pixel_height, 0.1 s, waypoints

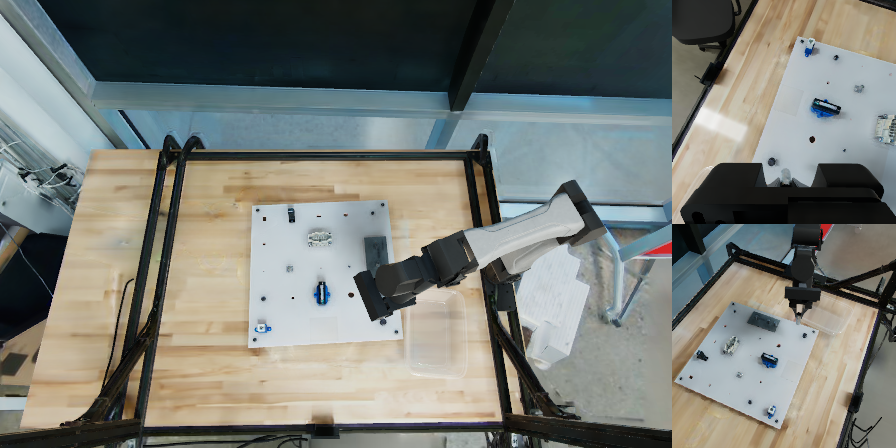R 131 899 190, -48 86 -17, -36 -1 93, 13. Camera 1052, 2 92 39, 100 -2 0

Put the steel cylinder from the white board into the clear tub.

R412308147501489494487
